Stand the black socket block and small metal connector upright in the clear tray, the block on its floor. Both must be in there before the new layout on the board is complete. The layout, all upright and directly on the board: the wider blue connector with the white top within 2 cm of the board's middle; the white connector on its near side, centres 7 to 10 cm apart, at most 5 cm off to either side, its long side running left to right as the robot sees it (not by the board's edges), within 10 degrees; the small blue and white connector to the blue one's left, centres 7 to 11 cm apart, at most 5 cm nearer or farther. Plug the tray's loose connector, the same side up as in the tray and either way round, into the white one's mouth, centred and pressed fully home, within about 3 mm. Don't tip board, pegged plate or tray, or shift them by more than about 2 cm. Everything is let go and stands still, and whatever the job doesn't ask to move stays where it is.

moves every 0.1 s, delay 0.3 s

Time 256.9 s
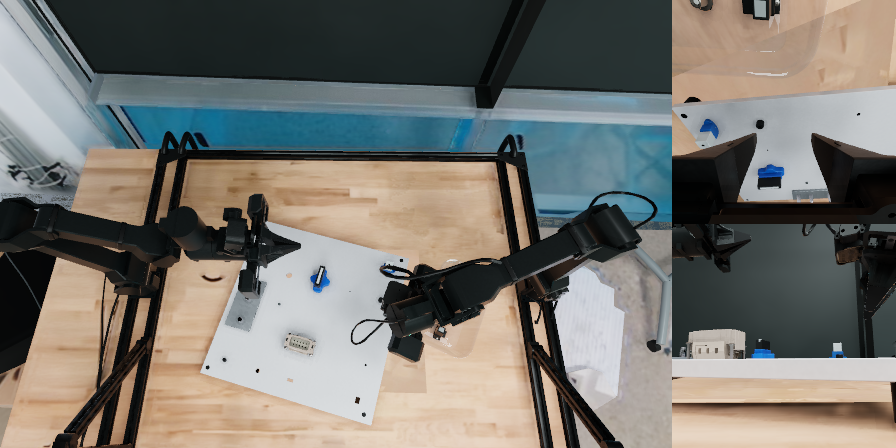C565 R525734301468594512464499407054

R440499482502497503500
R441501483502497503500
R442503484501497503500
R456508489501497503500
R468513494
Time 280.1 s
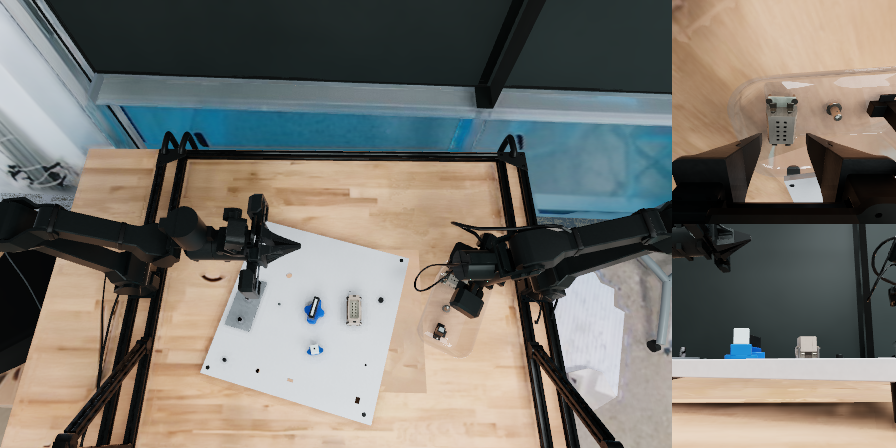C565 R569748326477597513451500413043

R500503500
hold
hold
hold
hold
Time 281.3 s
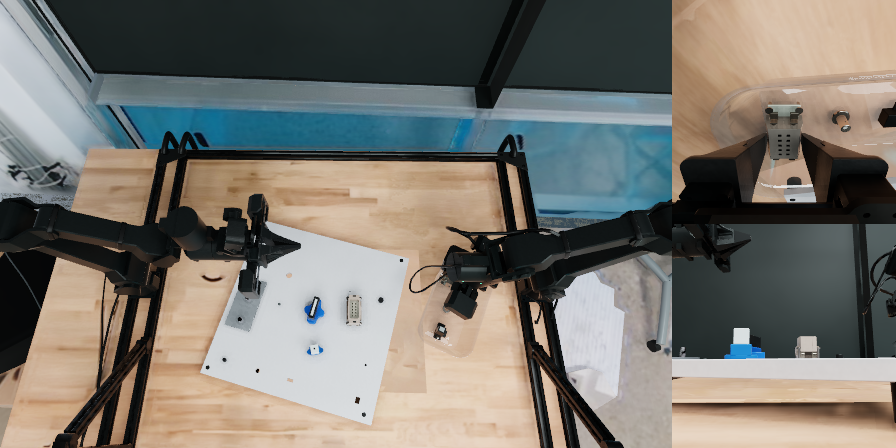C565 R568752326477597513451500413033

R498457499
R497457498
R484468492
R473482487
R481494491
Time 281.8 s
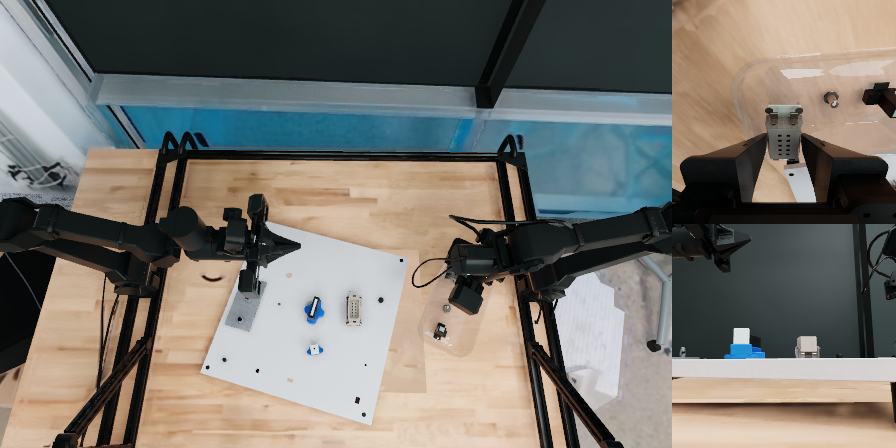C565 R568737326477597513452500413033

R493498497
hold
hold
hold
hold
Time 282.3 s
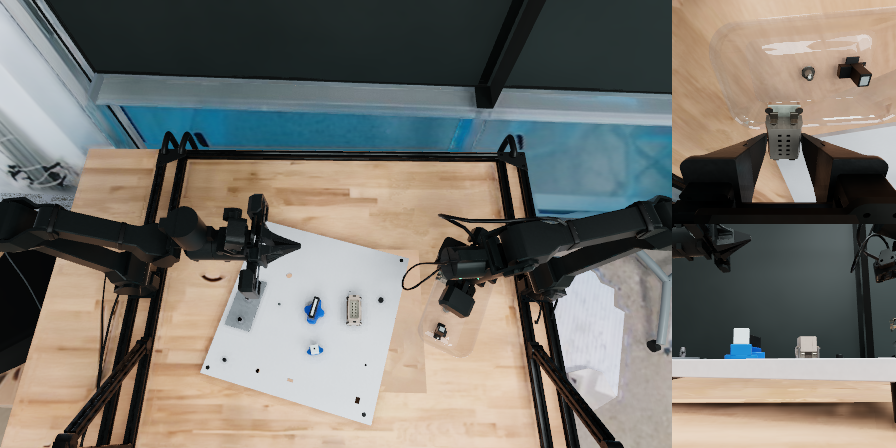C565 R561733323477597513451500413033

R488496497500507500490
R476492493499514499490
R460492489498525499490
R449494486498530498490
R444496484498534499490
R443497484499535500490
R443499484500534500490
R443500485501535500490
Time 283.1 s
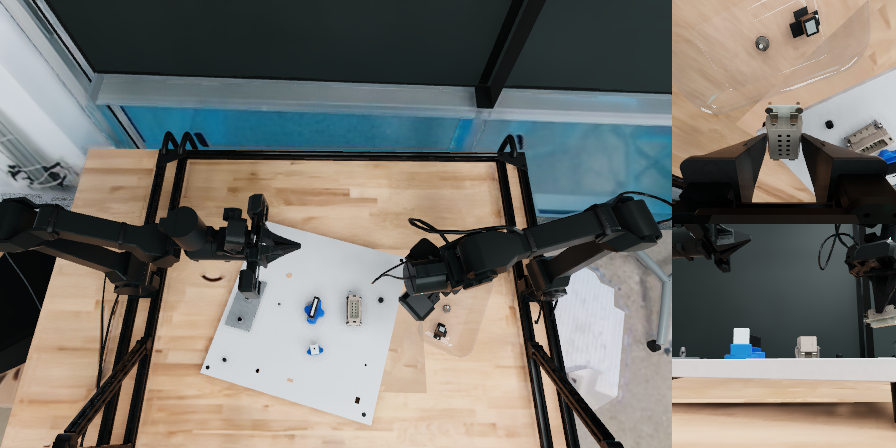C565 R540730318486597518420500440033

R447503485502532500490
R450506486503530501490
R467512491502520500490
R481516495501510500490
R492511499
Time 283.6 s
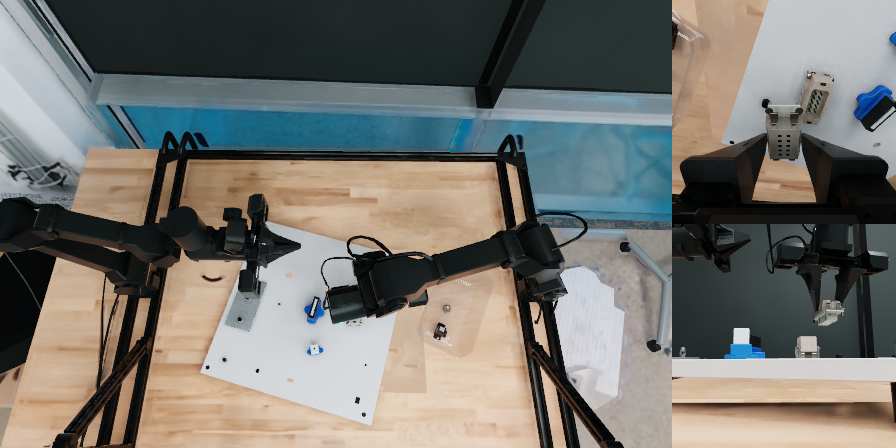C565 R512731310498597525400500493033

R497503500
hold
hold
hold
R500501500
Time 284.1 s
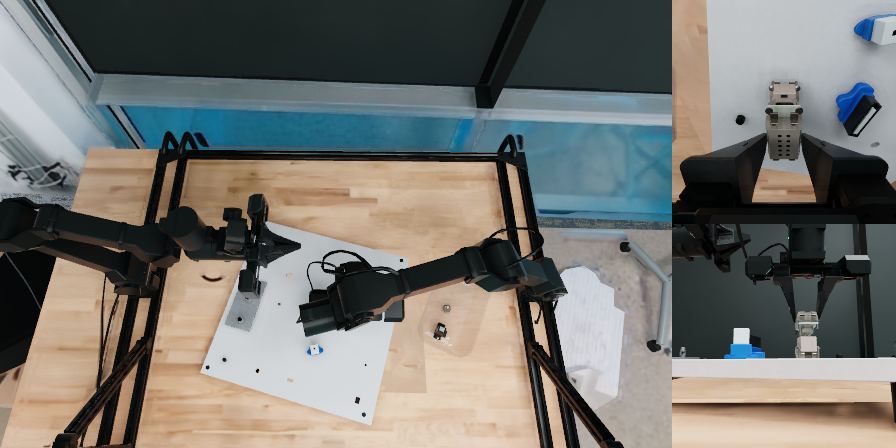C565 R508736309501596527400501502033

R499503499
R499506499
R500508500
R500508500
R500508500
R500508500
R500508500
R500505500
hold
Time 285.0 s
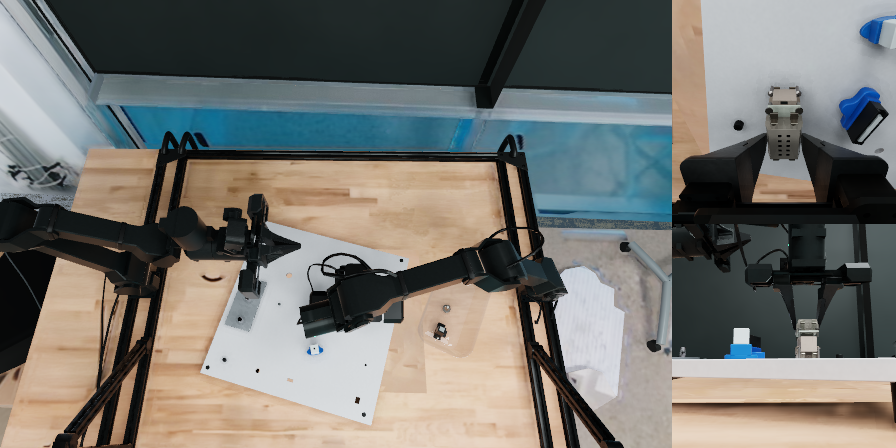C565 R508739309501596527400501502033

hold
hold
R500501500500500500522
R500501500500500500522
R500501500500500500519
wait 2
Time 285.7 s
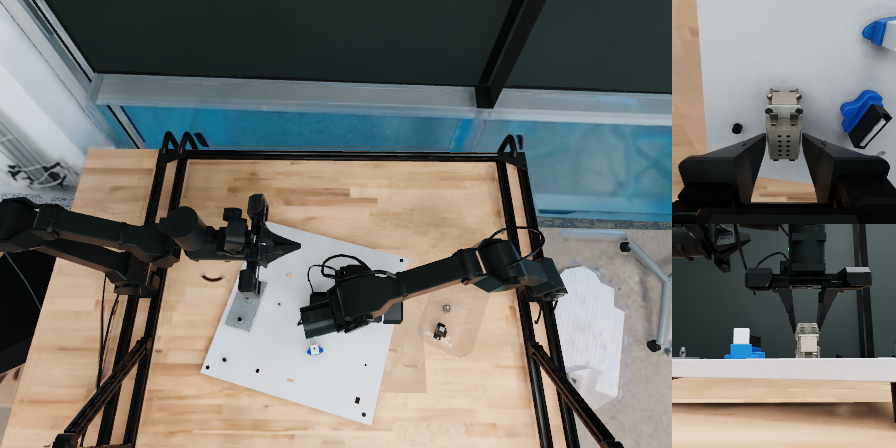C565 R507741309501596527400501502051

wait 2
R501486500
R501472500
R507462501
R513459502
R529467505
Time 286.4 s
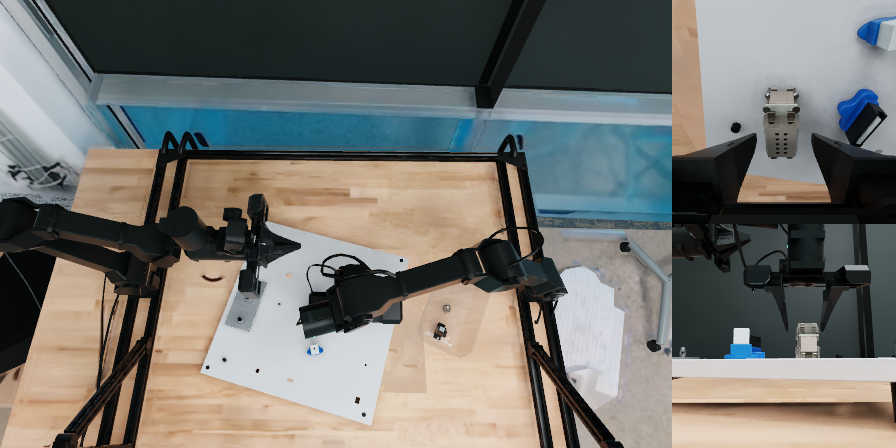C565 R507736309501596527400500502054

R540474508
R540484508
R534488507
R518494503
R505498501
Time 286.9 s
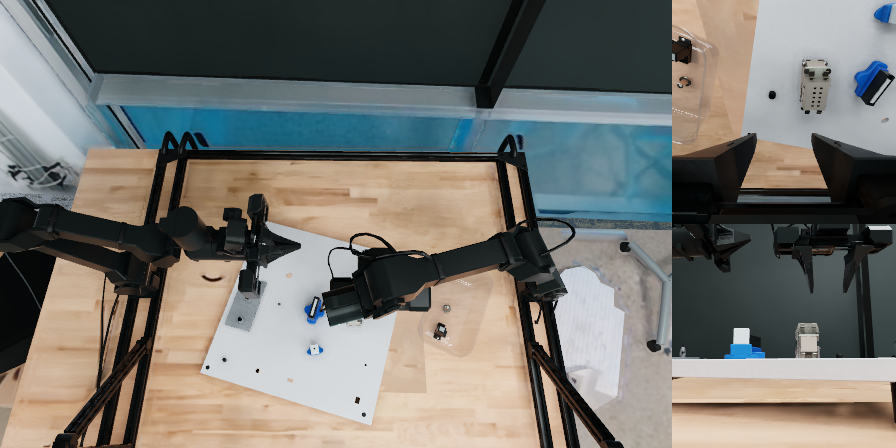C565 R522720312501596527400501501054

hold
hold
hold
hold
hold
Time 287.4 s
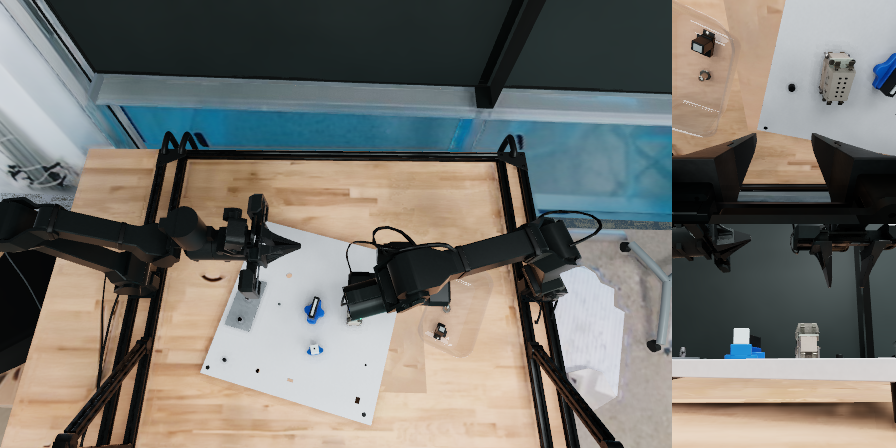C565 R526719313501596527400500502054

hold
hold
hold
hold
hold
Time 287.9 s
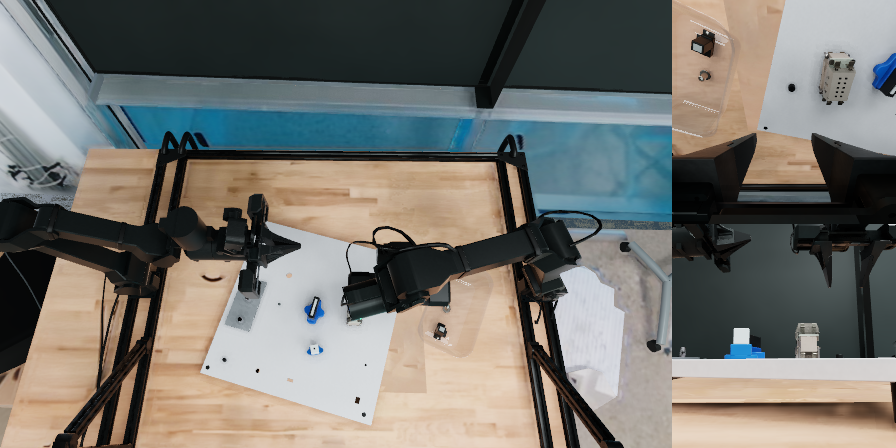C565 R526719313501596527400500502054

hold
hold
hold
hold
hold
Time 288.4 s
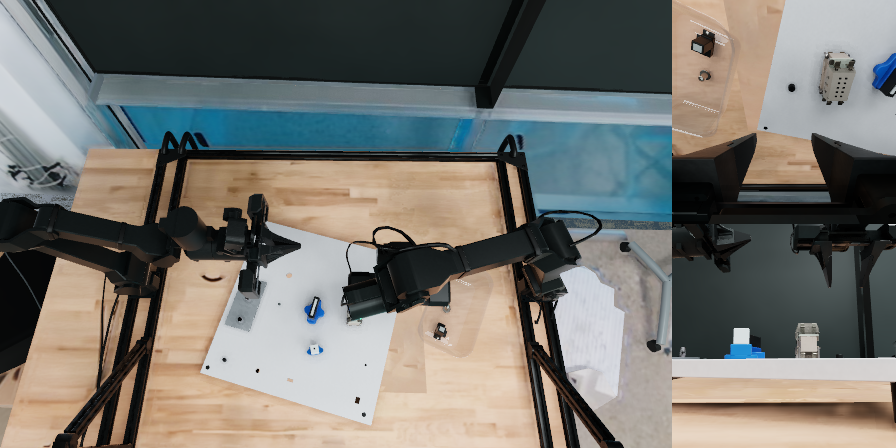C565 R526719313501596527400500502054

done
